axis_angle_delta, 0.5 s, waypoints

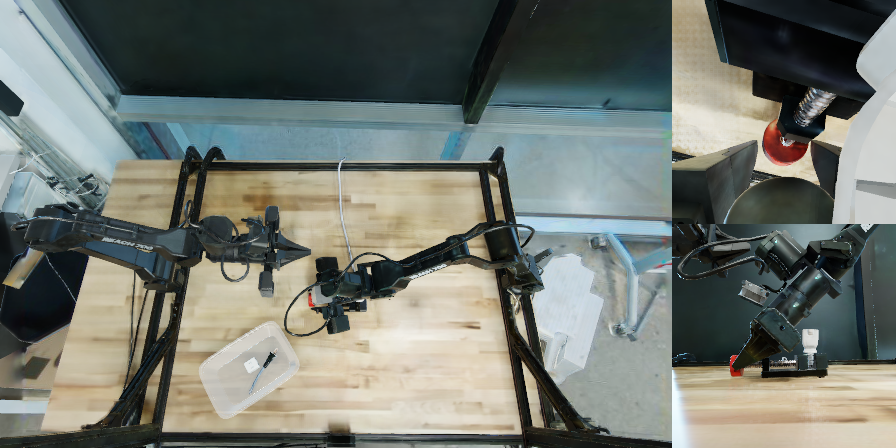R 534 49 27, 70 0 -72, -19 96 -19, 42. Camera 473 294 1029, 0 -42 -91, -100 -1 0

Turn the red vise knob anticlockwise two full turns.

position: 0.1 0.1 0.0; rotation: 0.71 0.00 -0.70 24.8; gripper: 2.8
